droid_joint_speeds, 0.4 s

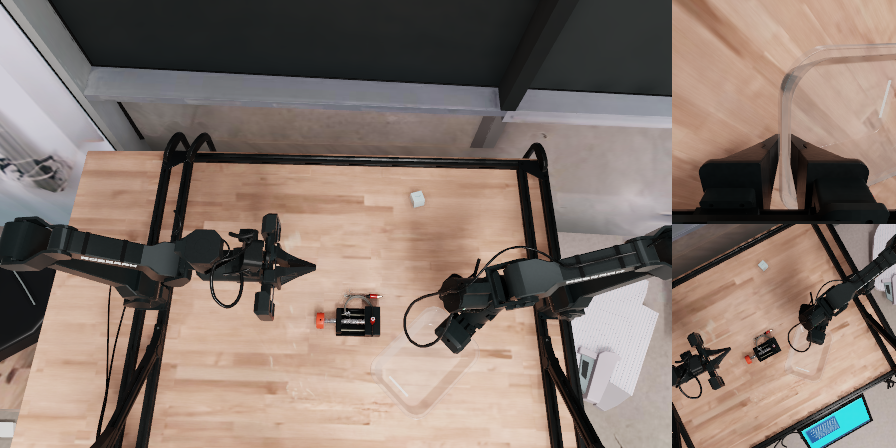R joints 9 70 39 -40 -11 56, 237 71 70, 29 23 -93, 66 66 36, 6. Camera 493 275 1124, 1 -39 -92, -100 -3 1

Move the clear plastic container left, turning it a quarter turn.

[0.92, -0.02, -0.02, 0.07, 0.57, 1.50, 1.00]
